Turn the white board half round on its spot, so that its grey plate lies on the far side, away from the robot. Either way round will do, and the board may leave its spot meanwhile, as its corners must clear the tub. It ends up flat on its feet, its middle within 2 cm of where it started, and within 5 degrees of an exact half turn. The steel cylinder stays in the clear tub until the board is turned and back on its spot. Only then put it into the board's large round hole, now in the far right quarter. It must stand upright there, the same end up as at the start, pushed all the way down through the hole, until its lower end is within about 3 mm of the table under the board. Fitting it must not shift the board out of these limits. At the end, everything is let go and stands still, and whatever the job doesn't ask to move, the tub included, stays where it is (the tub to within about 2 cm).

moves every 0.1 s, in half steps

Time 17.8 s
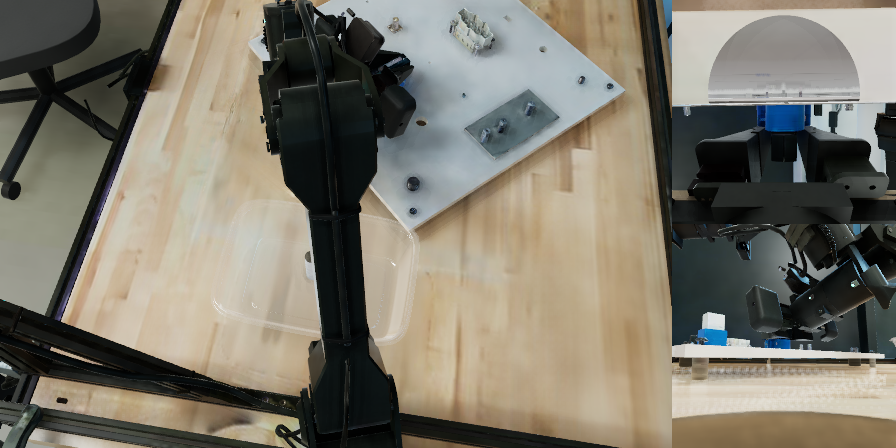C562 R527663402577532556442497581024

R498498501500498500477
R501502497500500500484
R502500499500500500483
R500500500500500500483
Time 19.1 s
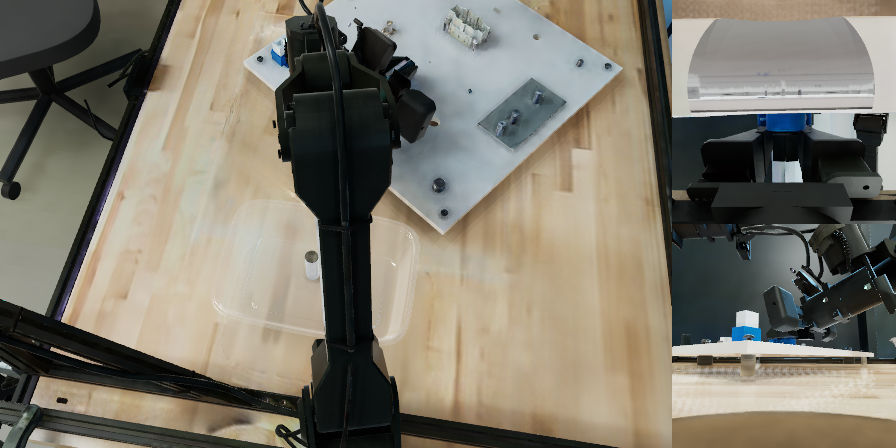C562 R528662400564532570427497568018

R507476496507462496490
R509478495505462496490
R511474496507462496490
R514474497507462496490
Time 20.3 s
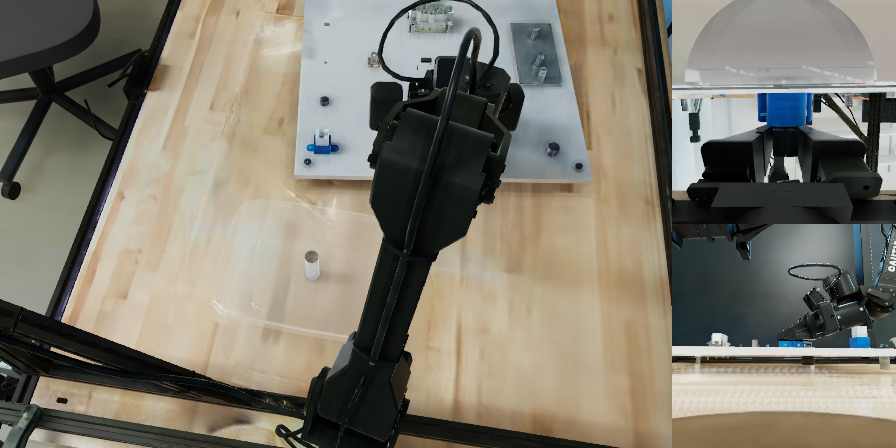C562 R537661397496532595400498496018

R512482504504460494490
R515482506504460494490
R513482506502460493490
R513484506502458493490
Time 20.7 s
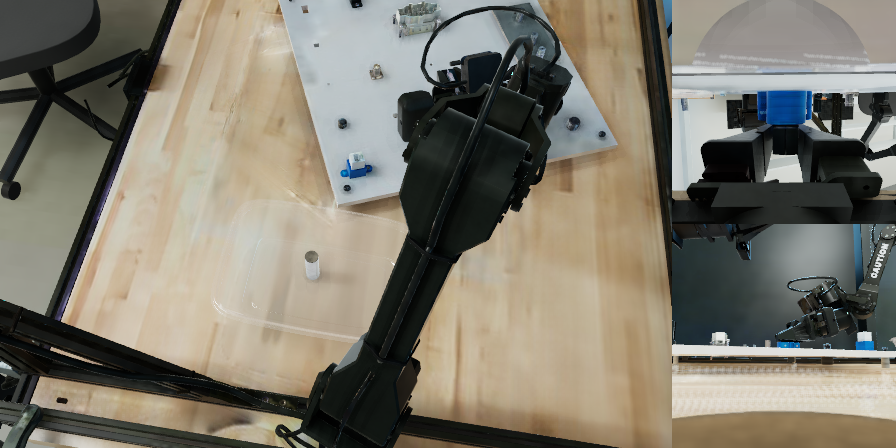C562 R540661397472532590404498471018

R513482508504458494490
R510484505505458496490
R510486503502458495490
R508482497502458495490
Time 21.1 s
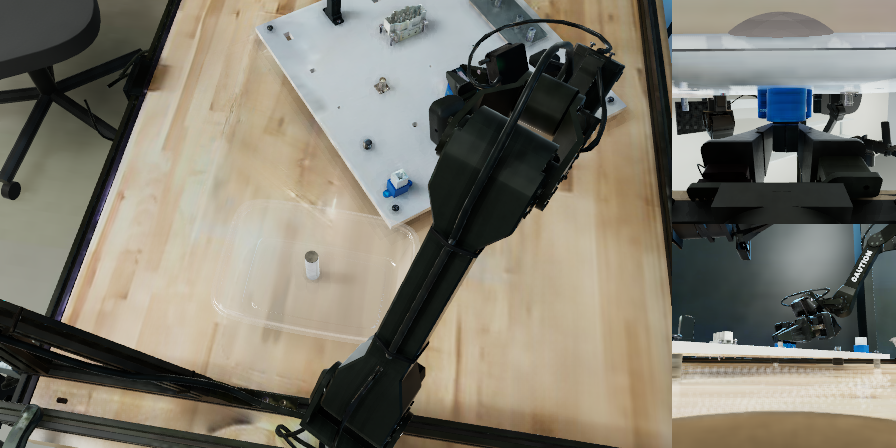C562 R542661398448533579416498446018

R504484492503460497490
R502484480504460499490
R498484475504462499490
R498484482504476501490
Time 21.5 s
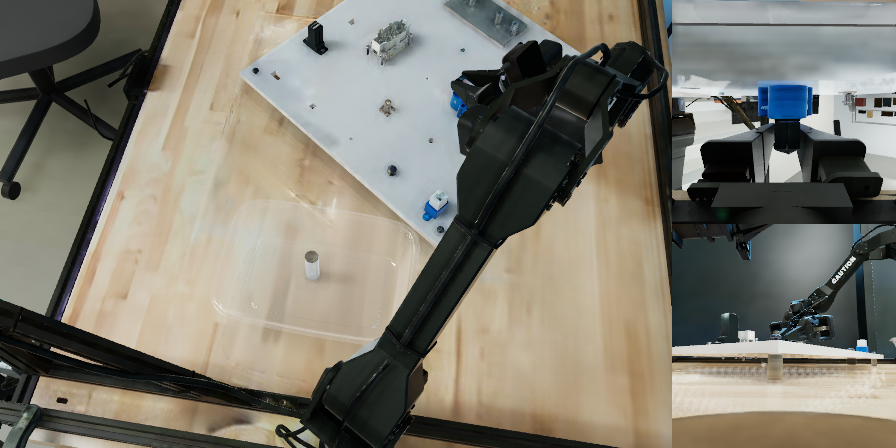C562 R542661393430534563433498426018

R496486489506482500490
R496486493504484501490
R498492494502488499490
R499496496
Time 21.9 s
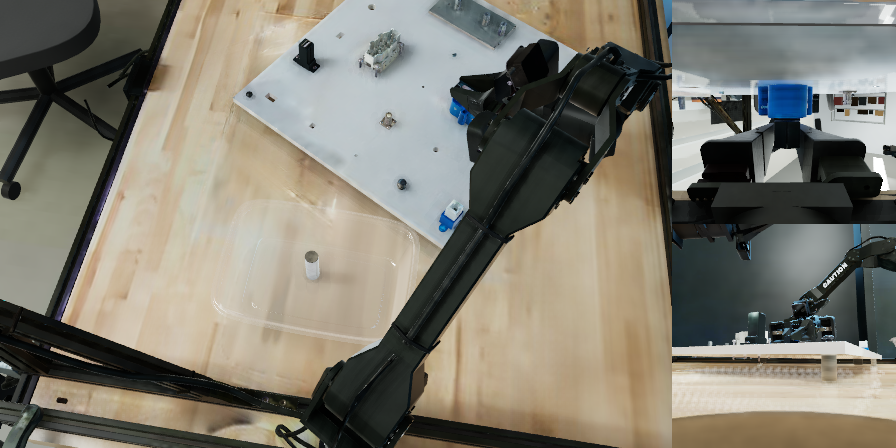C562 R541661391424533556440498420018

R499498503
R498500501500500500490
R500504500
R498504501
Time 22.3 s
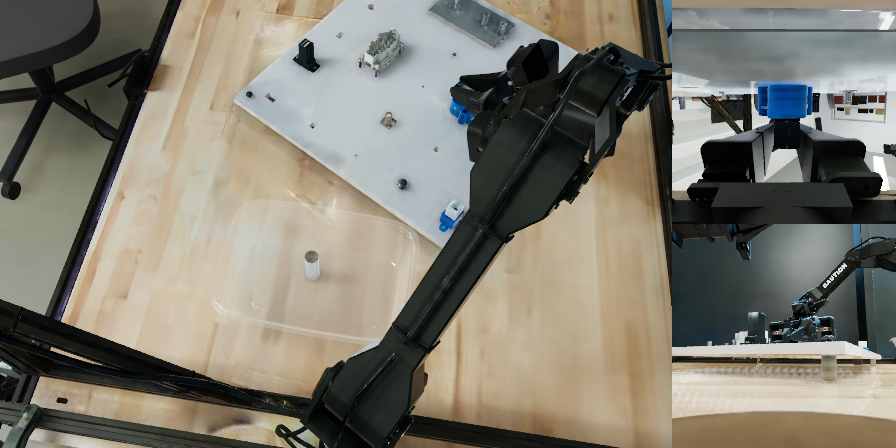C562 R542661391424533556440498420018

hold
hold
hold
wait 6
R500500500500500500518
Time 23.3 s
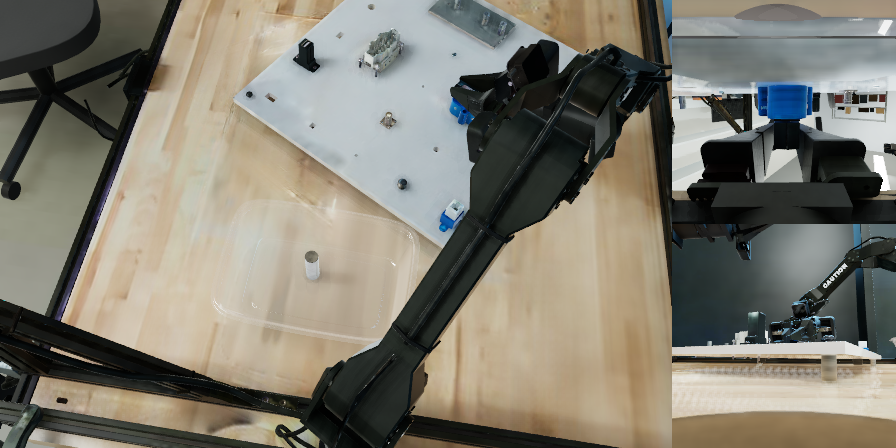C562 R541661391424532557439498420019

R500500500500500500518
R500498500500500500515
hold
hold
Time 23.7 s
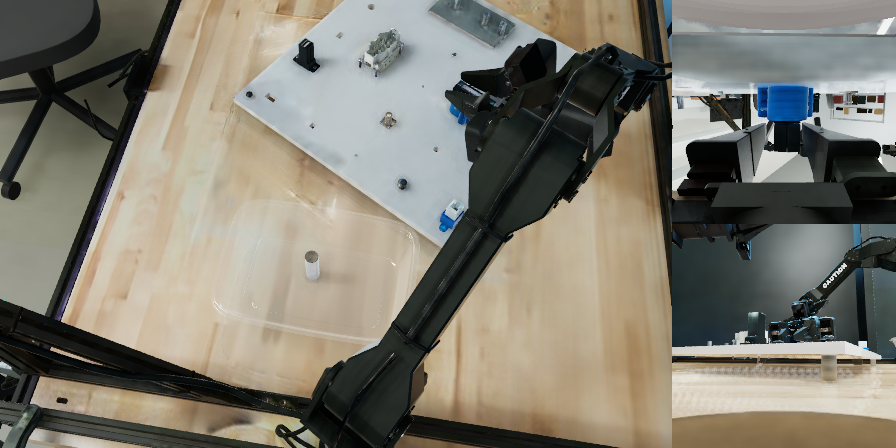C562 R541661392424532556440499420034

hold
hold
R511478490
R517456482
R495460461494508494500
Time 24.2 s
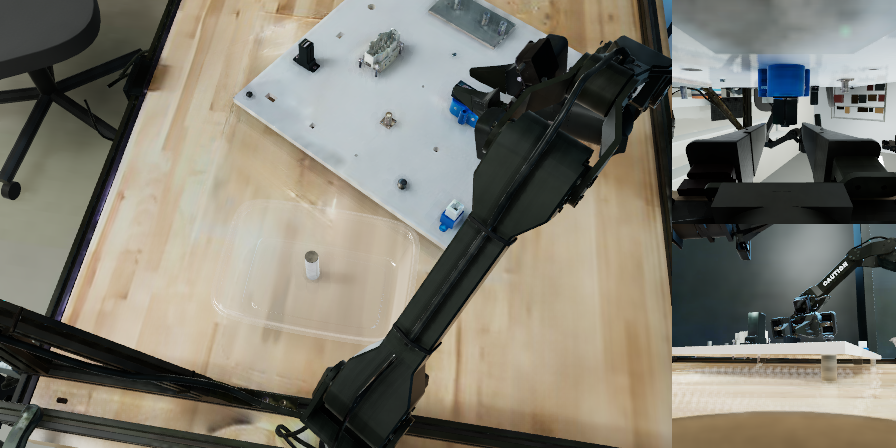C562 R543655389425533557439498421034

R469478447490516489500
R460492446488520489500
R459494448490520489500
R454498446488520489500
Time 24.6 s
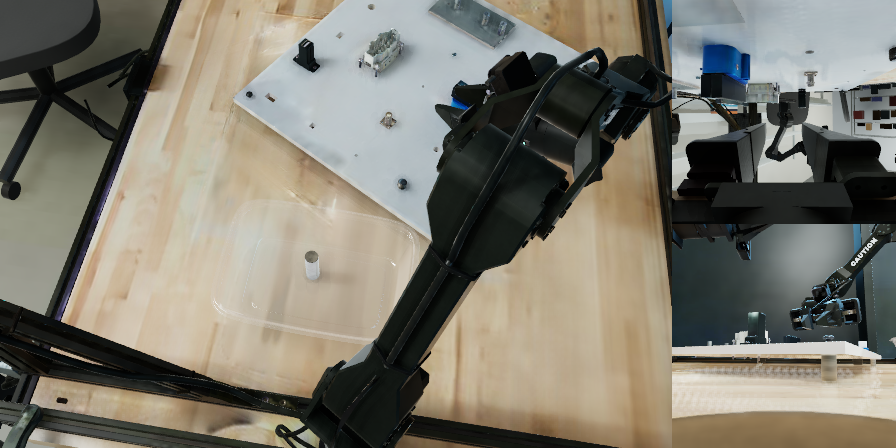C562 R535653378435543563429497429034

R454500446488520489500
R456500445488518489500
R454502446488518489500
R454500446487520492500
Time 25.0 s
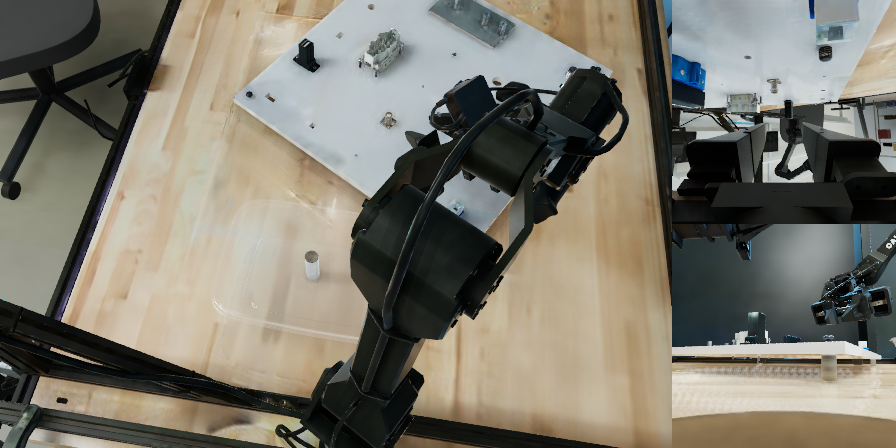C562 R526653367447554566421497439034

R454500446487520492500
R453500444485520493500
R453502444485520493500
R453500444487518492500
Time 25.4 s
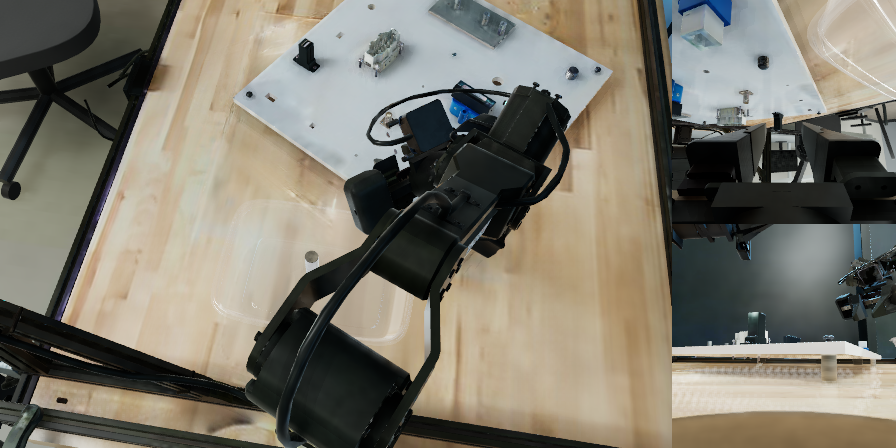C562 R517653356460563566413497451034

R451502443485518493500
R451500443485520493500
R451500443485520494500
R452498445486520496500
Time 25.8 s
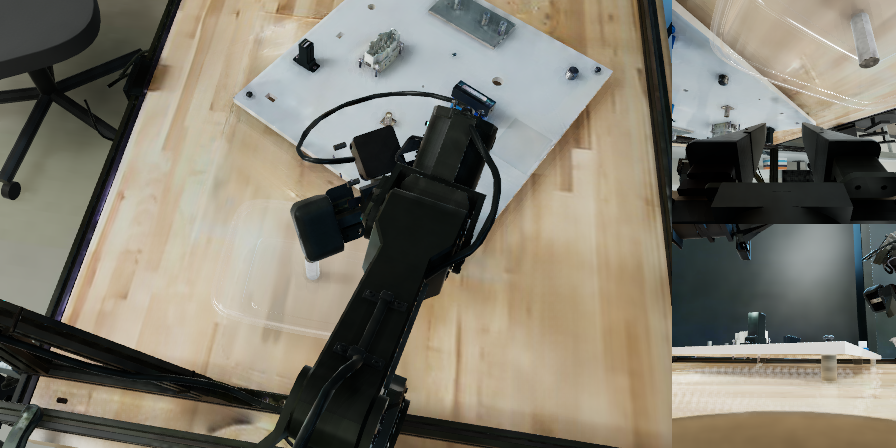C562 R509653346471571564408497461034

R456500445484518497500
R473500465490512497500
R478506474493510498500
R476510474492508496500
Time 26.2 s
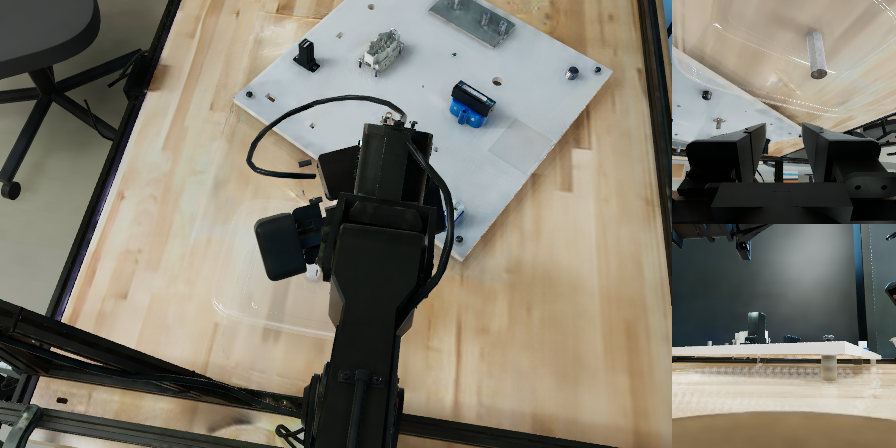C562 R501653337479577560405497470034

R476510474493510498500
R482508479495508498500
R485506482496506499500
R489506485
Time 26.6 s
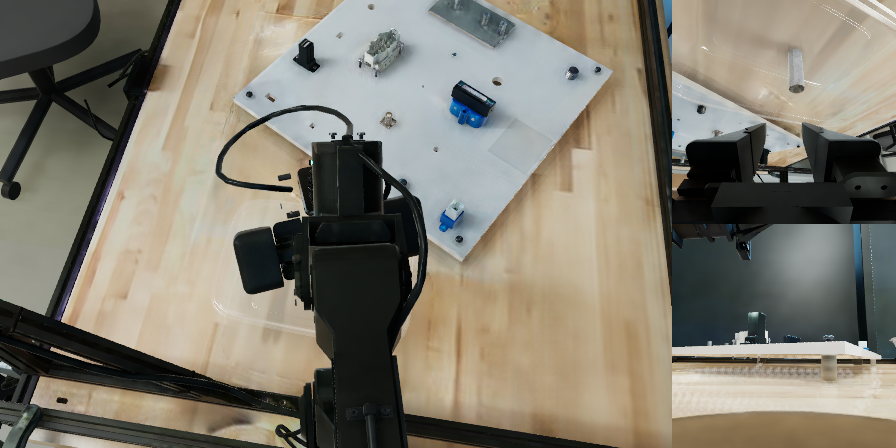C562 R498655332483580558403498475034

R490506489497504499500
R490504491
R492504490496504499500
R492504490
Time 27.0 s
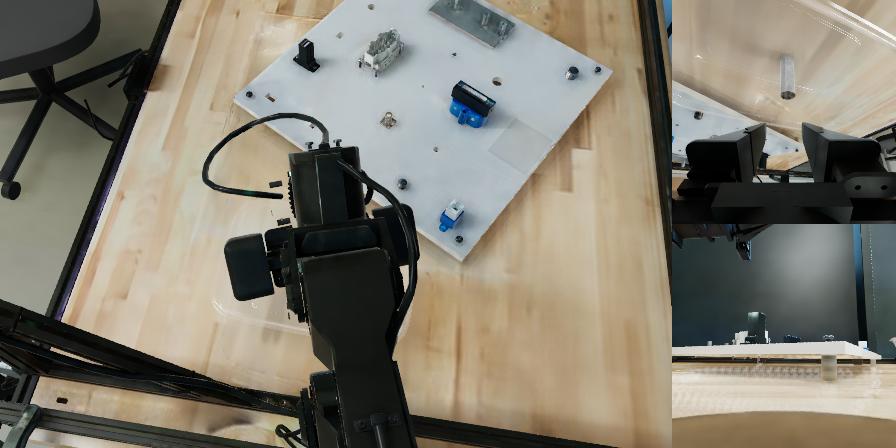C562 R496656331485581557403498477034

R492504490497502499500
R496502495
hold
hold
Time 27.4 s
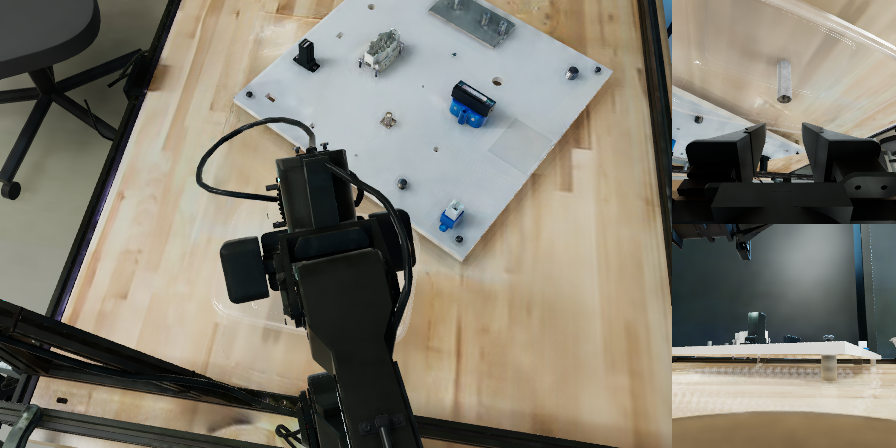C562 R496656330486582556402498479034

hold
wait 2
R498518501
R499540503
R499550504
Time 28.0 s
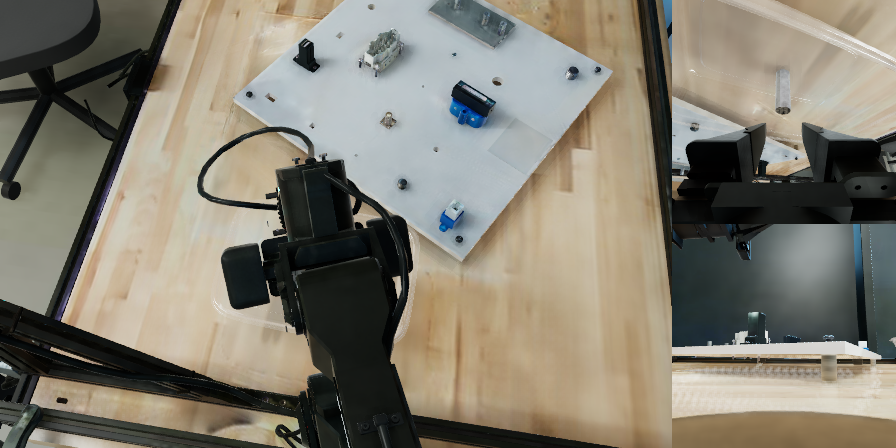C562 R496661330486581557402498478034

R497550503
R499532503
R500518500
R503506501500500500466
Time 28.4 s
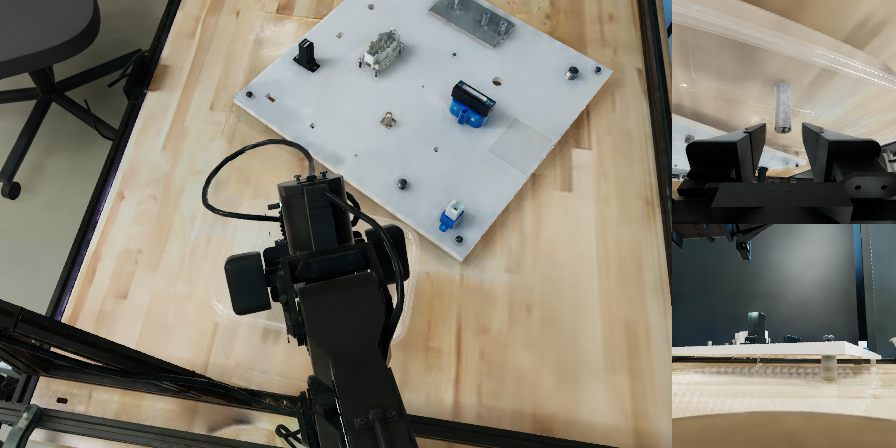C562 R495666331486580558402498478028

R500502500500500500466
R499500498500500500478
R497500499500500500485
R498500501500500500485
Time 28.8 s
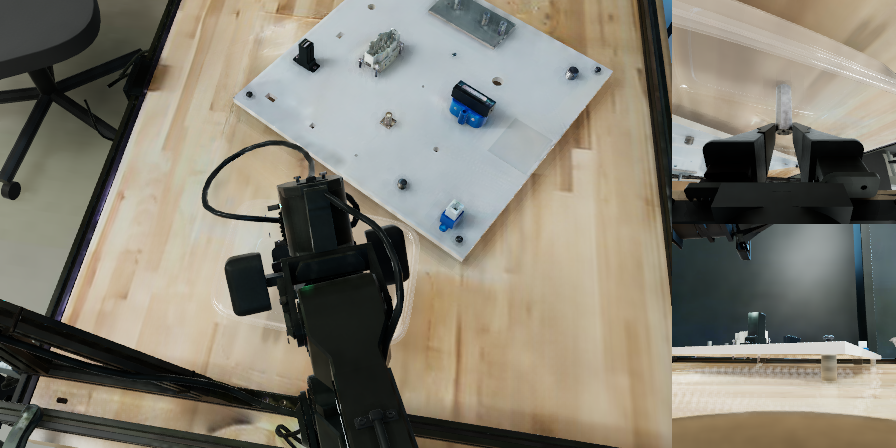C562 R495666331486580558402498478016

R500502500497500499485
R501484497
R502464499
R500442500
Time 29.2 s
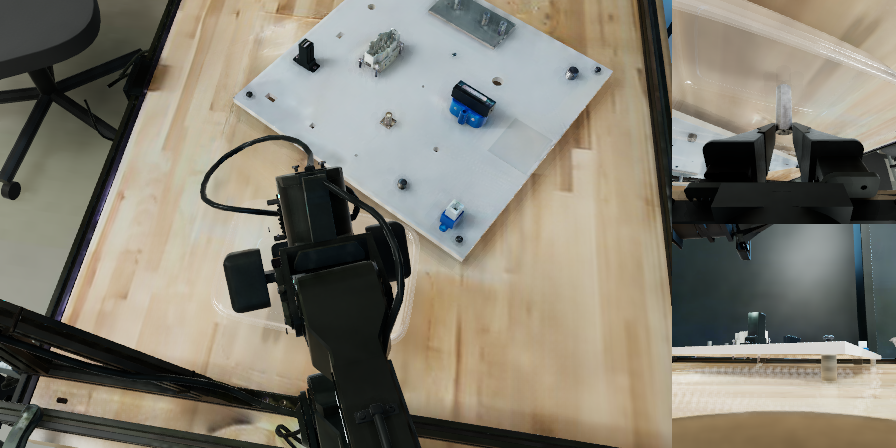C562 R496662330486582556402498478016

R498428501
R499424498
R500422500
R500452500
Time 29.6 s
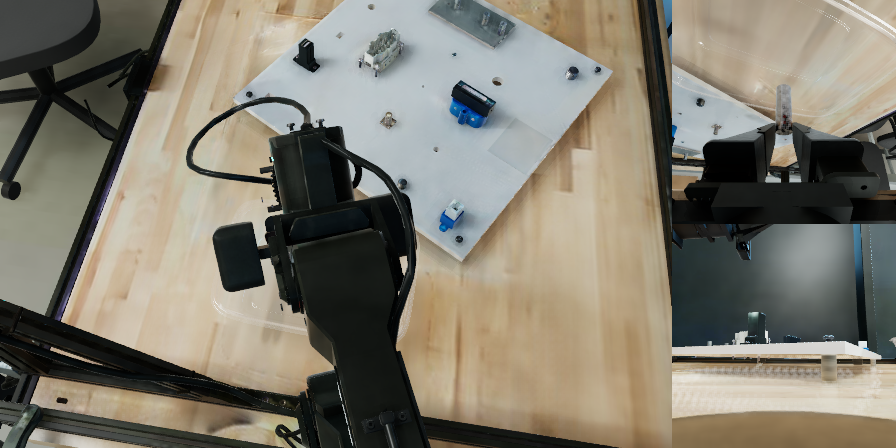C562 R495649330486581556403498478016

R500484500
hold
hold
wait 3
R517500519503506501490
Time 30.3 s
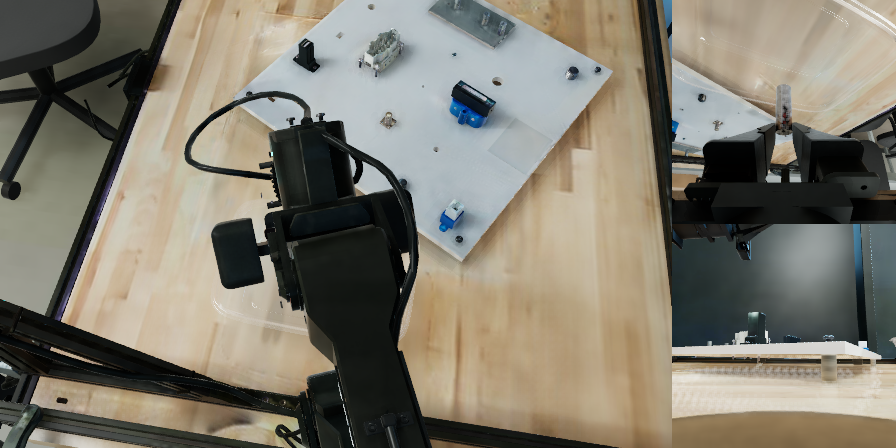C562 R495647330486581557403498478016

R536500536504510501490
R548498549506514498490
R550496553508514497490
R549496551508514499490
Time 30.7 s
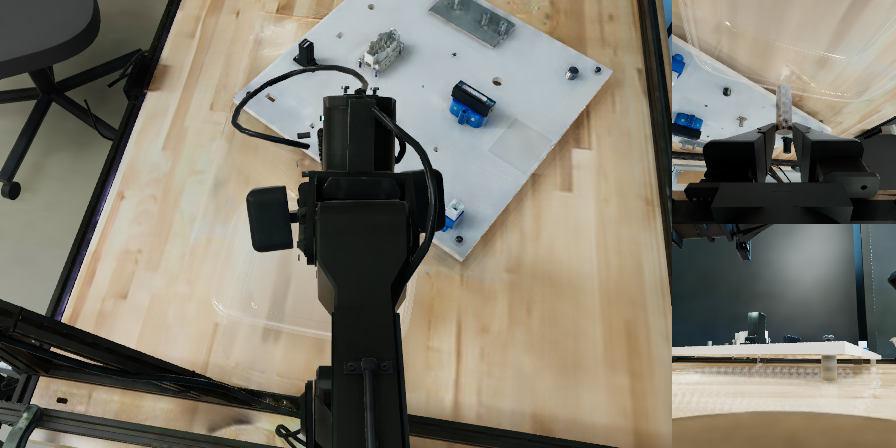C562 R504648338492580559401499487016

R549500551506514500490
R552498552506514500490
R549496551508514497490
R549496551508514497490
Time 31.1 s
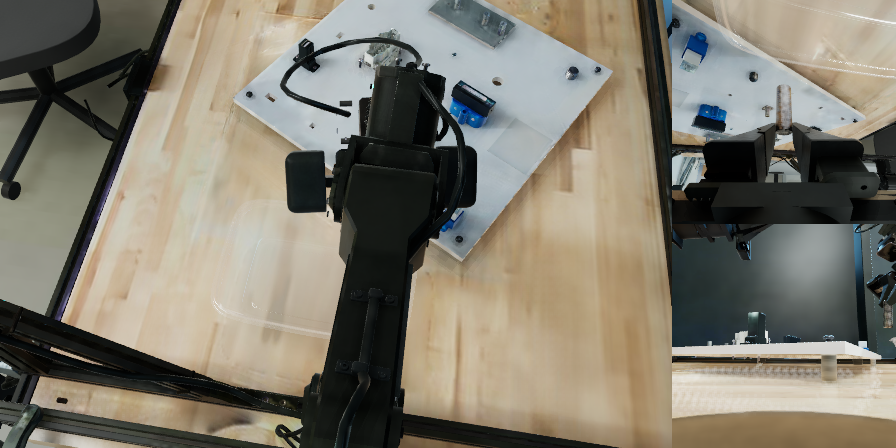C562 R514648350498577564400500498016

R550496553506514498490
R549494551506514500490
R549498551506514500490
R550496553508516499490
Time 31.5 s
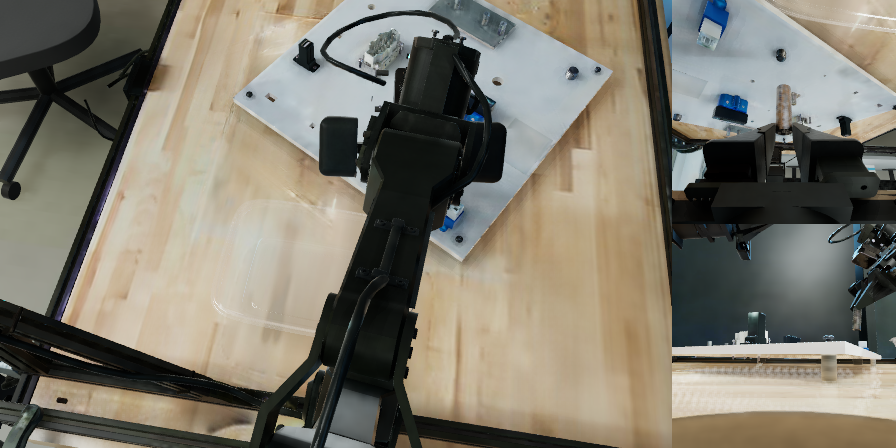C562 R524648360505574567400500507016

R549496551508516499490
R548496549506514500490
R552494554508514499490
R549494551508514497490
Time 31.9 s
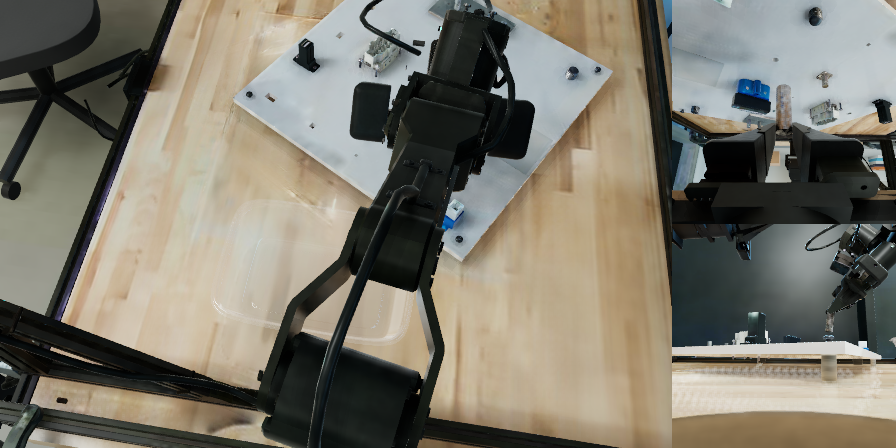C562 R534648370512571569401500517016

R548496549506514498490
R553496552506516500490
R551496550508514499490
R551494550508516499490
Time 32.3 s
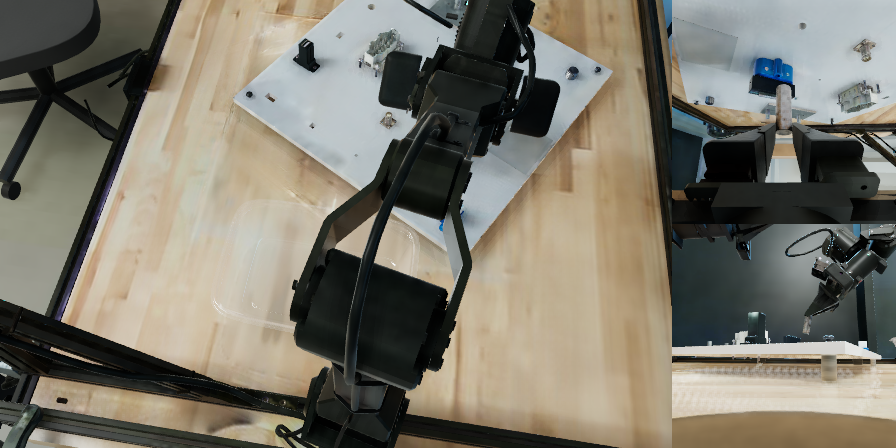C562 R542648379518569571403499526016

R552496552506516500490
R547496552506514500490
R547502552508514499490
R546510550506512498490
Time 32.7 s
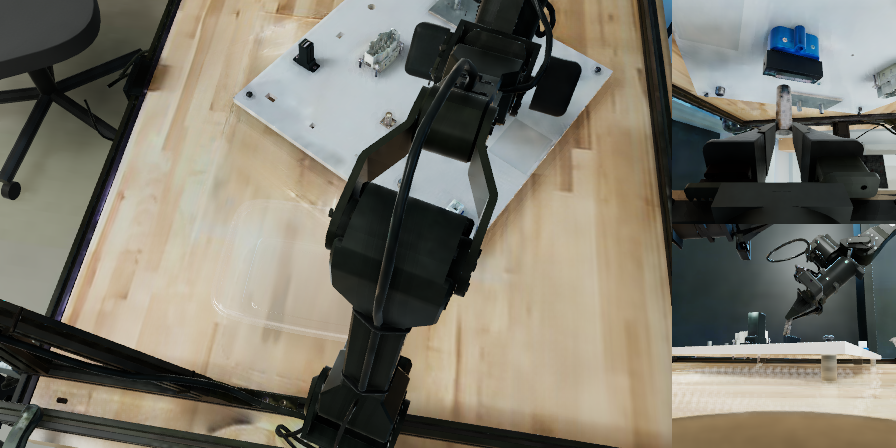C562 R553649390526565571407498536016

R541510547506510498490
R525504530504506499490
R515516518
R508522518
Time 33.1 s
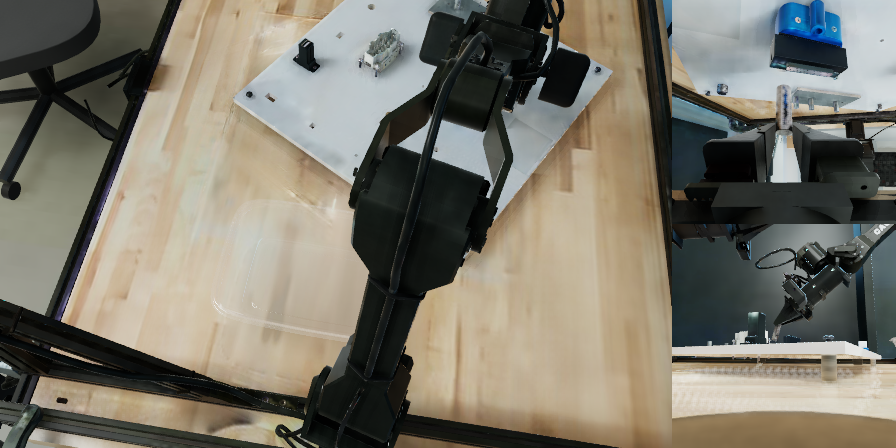C562 R557651395529564571408498539016

R508526518
R510518516
R506514513
R508508510
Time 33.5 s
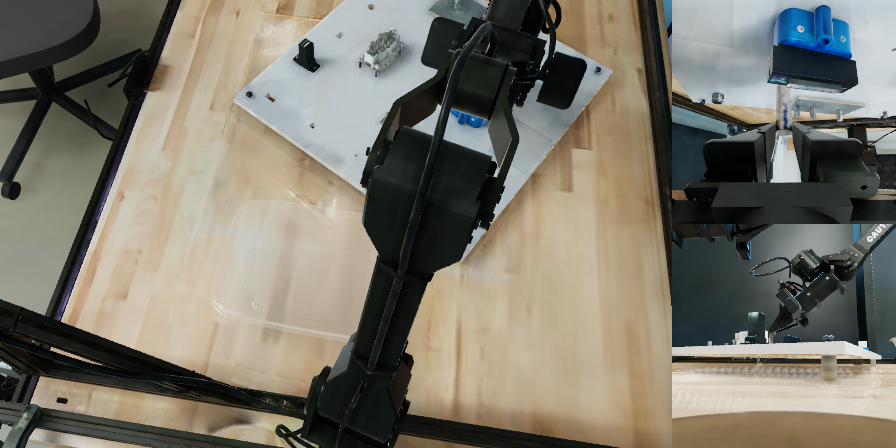C562 R558656398529564571408498539016

R505506509
R504506507
R504508507
R506508506
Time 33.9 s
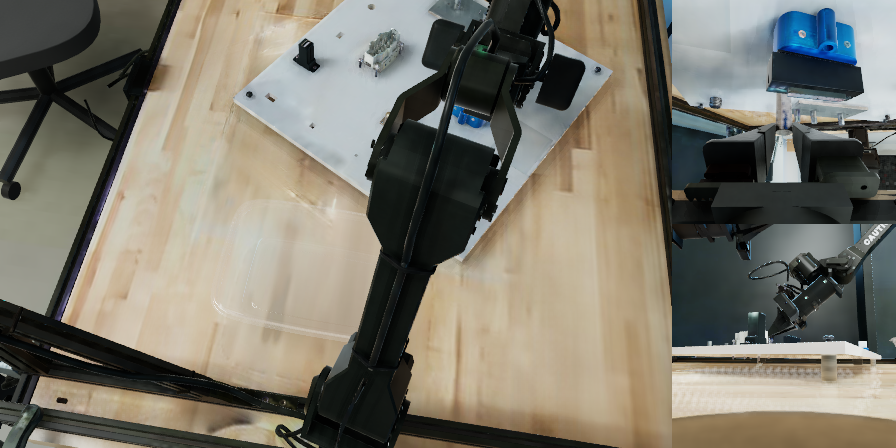C562 R559658400529564571408498539016

R506504506
R502498506
hold
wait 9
R501506502
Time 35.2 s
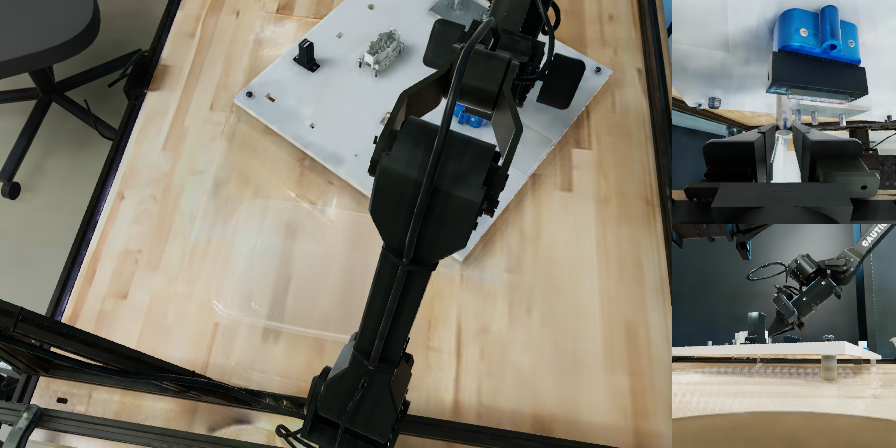C562 R559658401529564571408498539016

R503514503
R503516501
R499516498
R499518496
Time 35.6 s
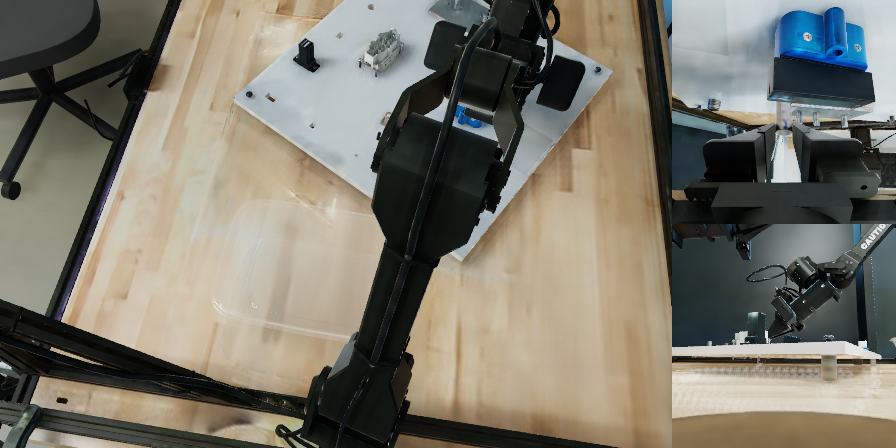C562 R560659401530562572408498540016

R498516494
R496516493
R496516489
R495514487
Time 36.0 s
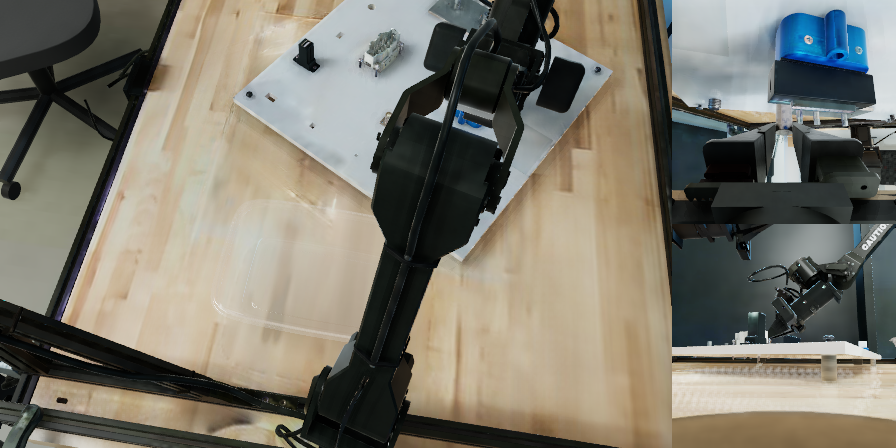C562 R560659401530561573408498540016

R494516487
R494516487
R493516485
R496512493487502506490
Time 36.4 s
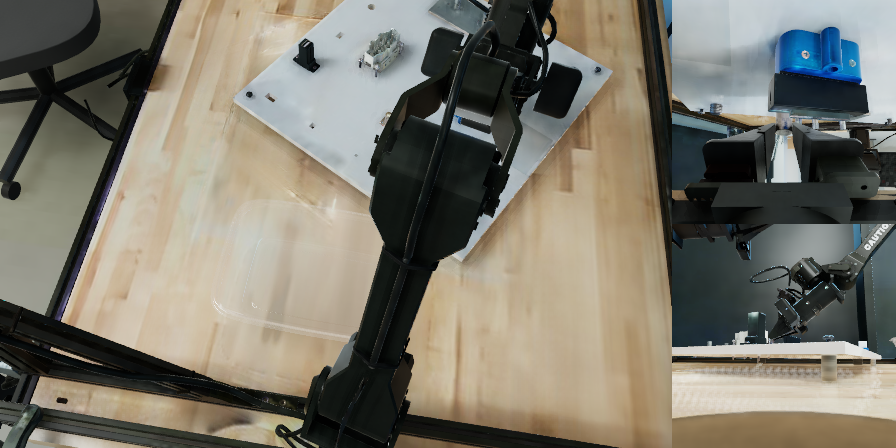C562 R559661399530563572408498540016

R502510499478502510490
R502504506474500511490
R501508504472500512490
R501510504474500511490
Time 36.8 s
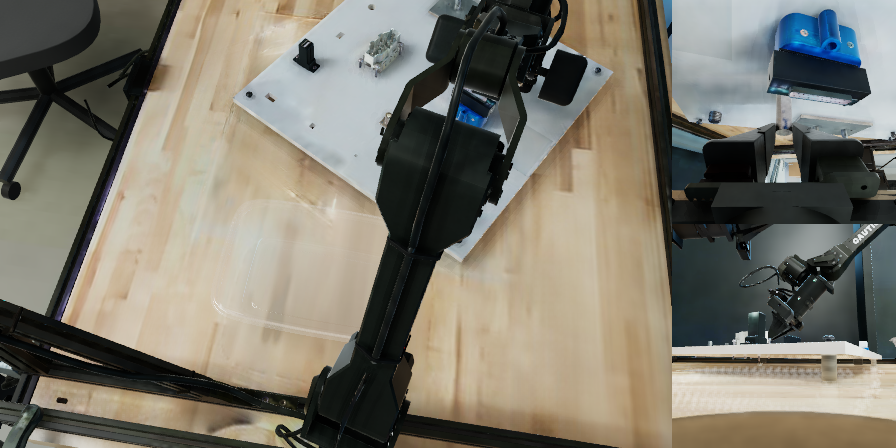C562 R560661400525576560409498540016

R501506502478500510490
R505506502487502506490
R501508504494500502490
R499514504
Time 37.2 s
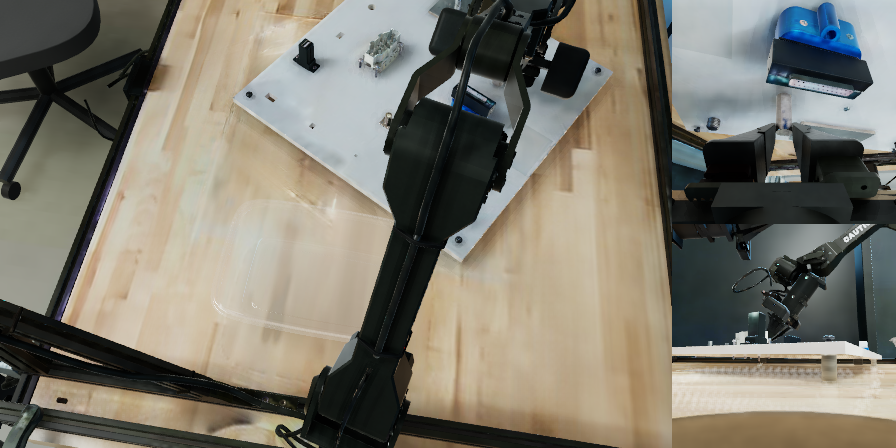C562 R560663401522581554409498541016

R500510506
R505506502
hold
hold
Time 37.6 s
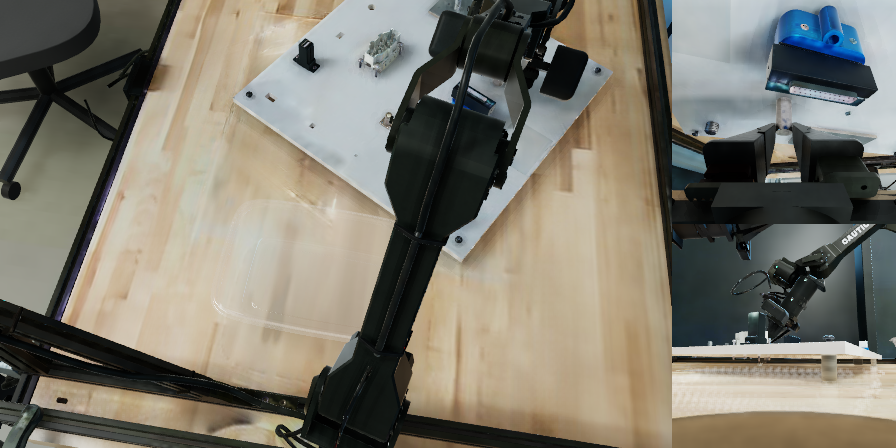C562 R560664401522582553409498541016

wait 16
R500508500
R499514498
R498514501
R500514500
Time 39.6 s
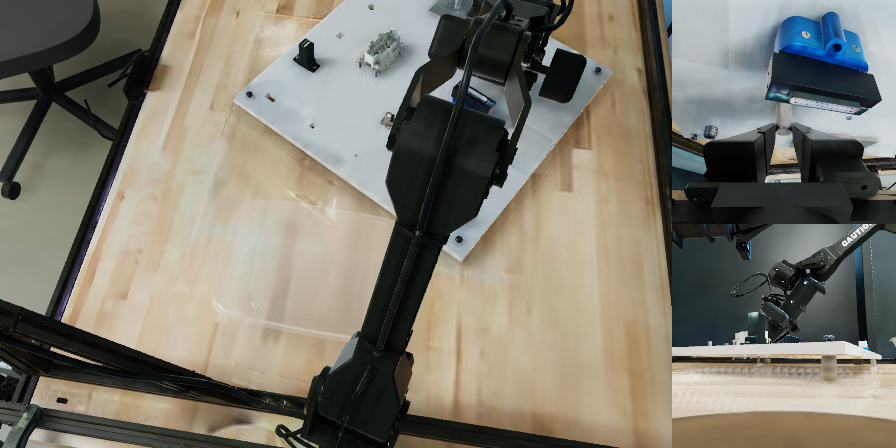C562 R560666402522581554409498541016

R498512501
R498512501
R497514499
R496512501
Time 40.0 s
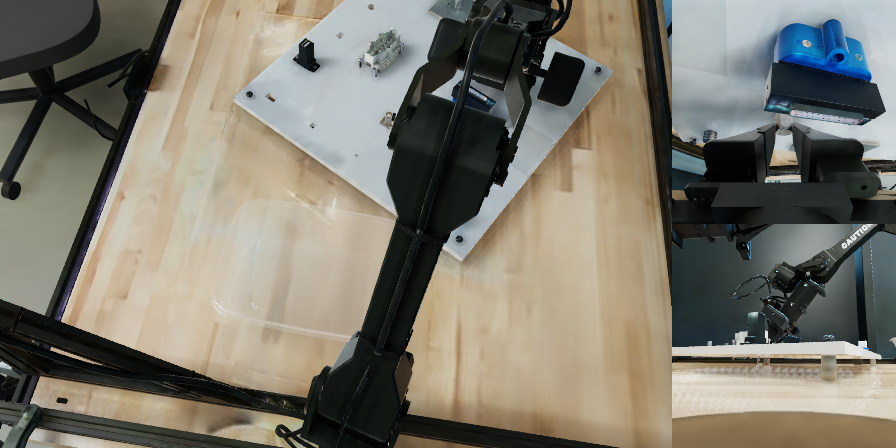C562 R560667402522581554409498541016

R499510498
R497508499
R499510496
R499508496
R499508498
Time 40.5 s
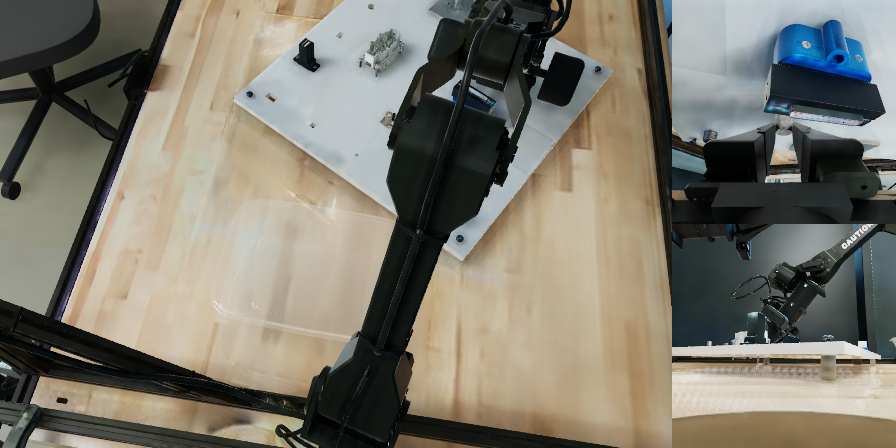C562 R560667402523581554409498540016

R499512498
R497508499
R497508497
R499508498
R499510496
R497508499
R497508499
R499508498
R497508499
R497510497
R497508499
R497510499499500503521
R497508499499500503521
R497510497498500501518
R496504499
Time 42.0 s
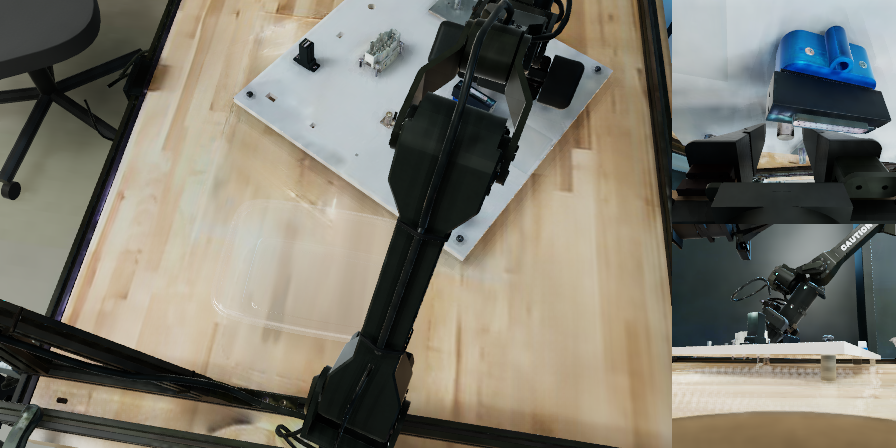C562 R561668402522581554409498541035

R497506497
hold
R497504499
R495480491
R494456487
R486438465508500497500
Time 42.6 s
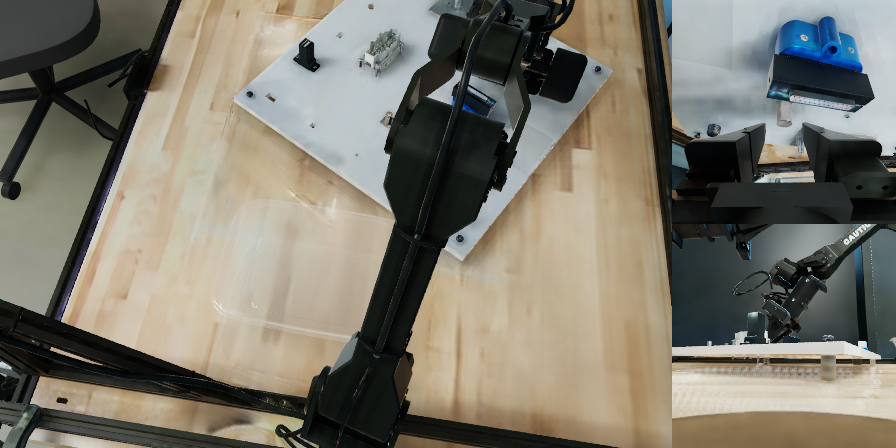C562 R560662400523581554409498541035

R477434444515500495500
R475456445515500493500
R481474464511500494500
R487488475508500497500
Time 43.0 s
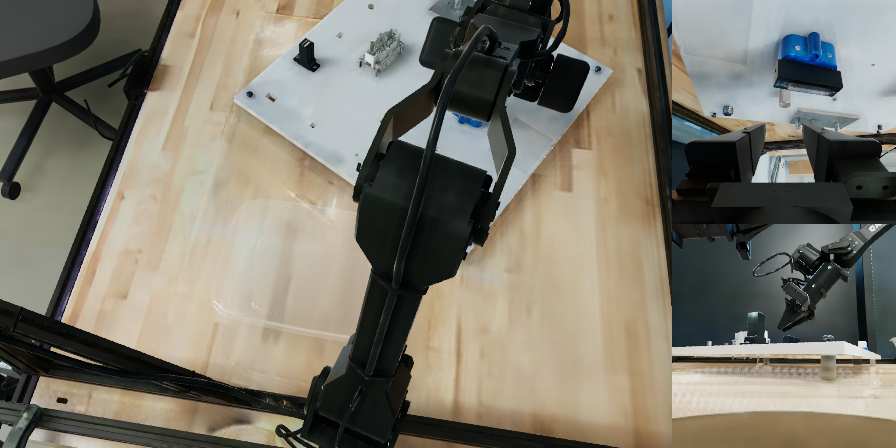C562 R556654391526575561409498541035

R490490478506500498500
R492492482
R491492486504500499500
R494496489
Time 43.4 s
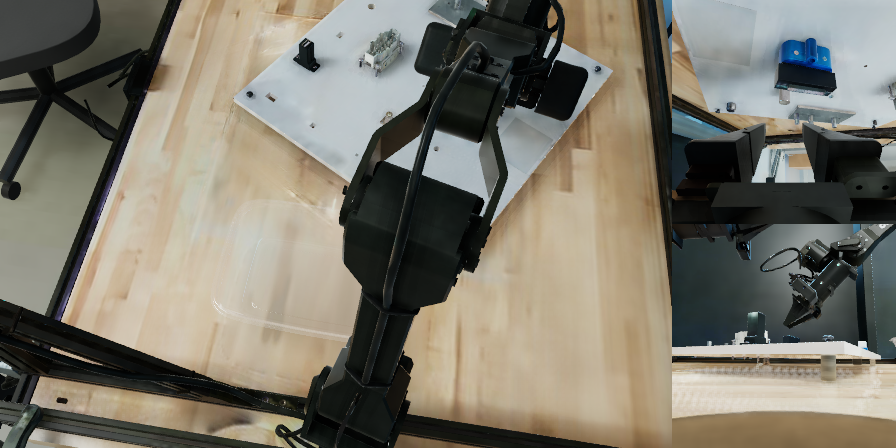C562 R555652388527572564409498540035

R492498490504500499500
R494496489
R495498487
R494496494502498499500
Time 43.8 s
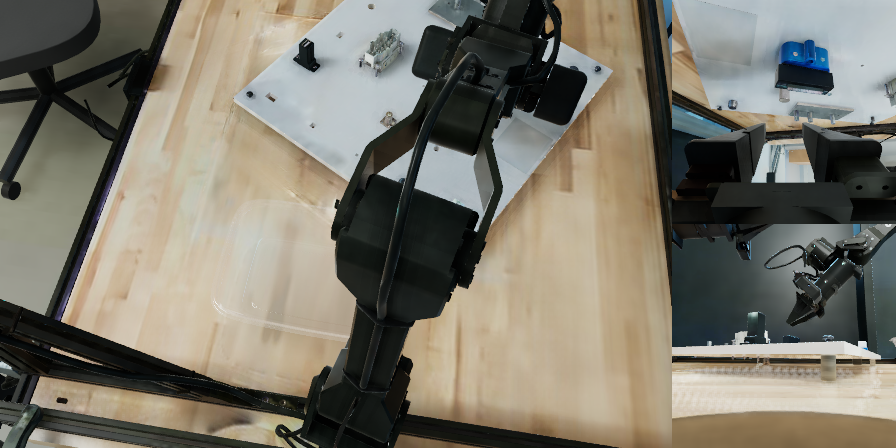C562 R554651386527571565409498541035

R497498497
R497502499
hold
hold
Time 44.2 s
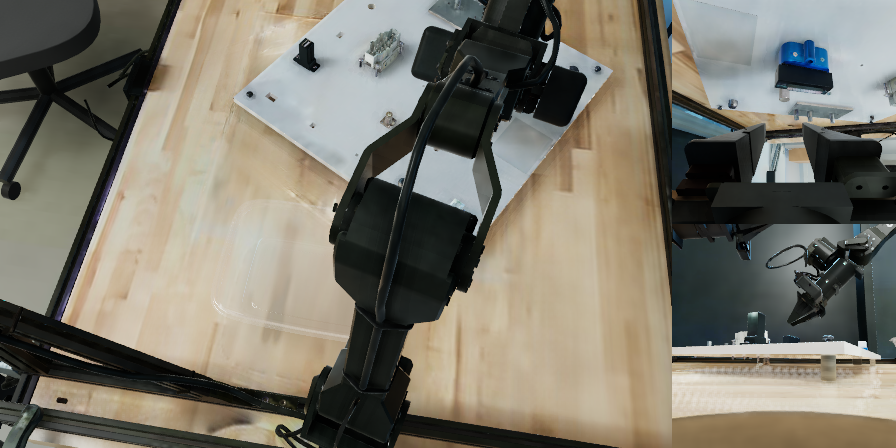C562 R554650386527570566409498540035

hold
hold
hold
hold
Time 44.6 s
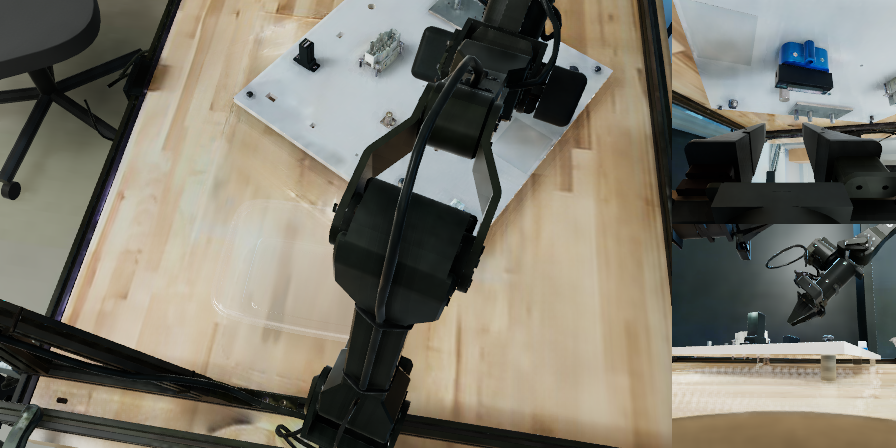C562 R554650386527570566409498540035

hold
hold
hold
hold
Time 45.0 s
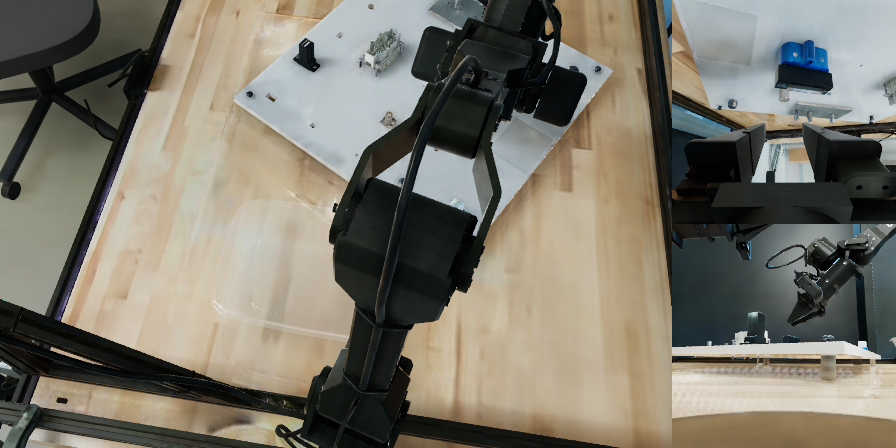C562 R554650386527570566409498540036

hold
hold
hold
